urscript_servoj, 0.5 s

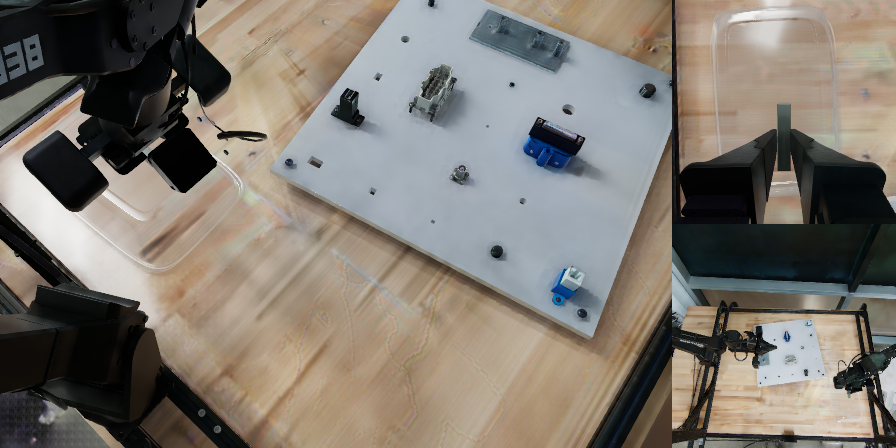R joints 27 69 41 -48 -21 120, 169 158 100, 2 42 -91, 100 -1 1, 10. Camera 53 -202 551, 35 29 -89, 65 -76 1
servoj([0.4768, 1.2089, 0.7099, -0.8447, -0.3633, 2.0999])
rq_move(224)

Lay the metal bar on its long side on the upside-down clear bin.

servoj([0.5667, 1.2467, 0.6690, -0.7335, -0.3614, 2.1841])
rq_move(253)
